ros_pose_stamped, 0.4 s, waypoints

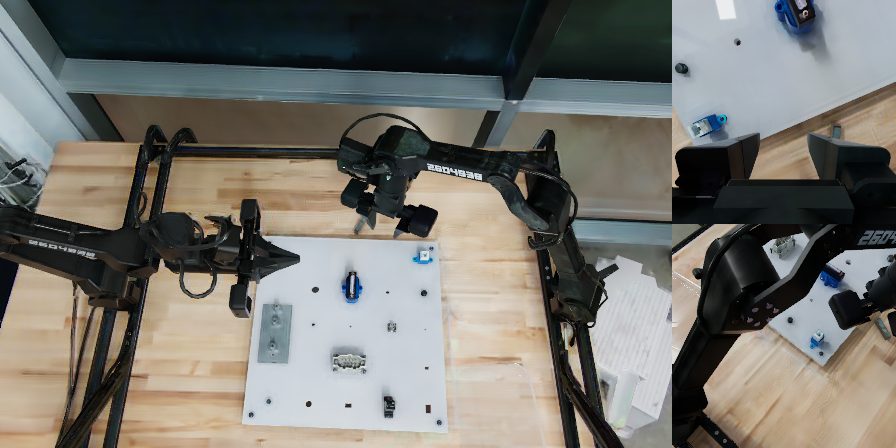R 378 -137 83, 1 22 -98, 90 -42 -8, 45. Camera 466 293 1034, 1 -42 -91, -100 -3 0
pose: {position: {x: 0.3783, y: -0.1370, z: 0.0831}, orientation: {x: -0.842, y: -0.529, z: -0.062, w: 0.089}}
gripper: {position: 0.0450}

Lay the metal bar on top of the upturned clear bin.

pose: {position: {x: 0.4090, y: -0.1674, z: 0.0614}, orientation: {x: -0.854, y: -0.516, z: -0.035, w: 0.053}}
gripper: {position: 0.0463}
